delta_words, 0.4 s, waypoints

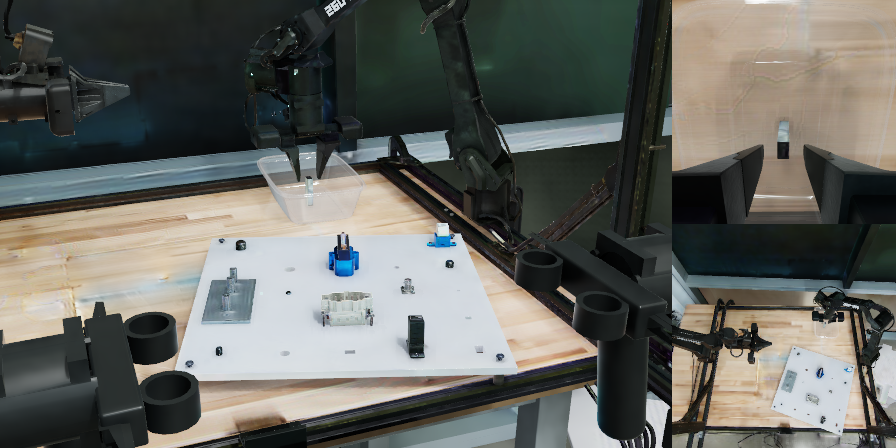R -51 471 1367, 2 100 0, -95 1 -32, 33. Camera 532, 0 38 92, 100 1 0

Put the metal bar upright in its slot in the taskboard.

R down 13 tipaway 0 close 1
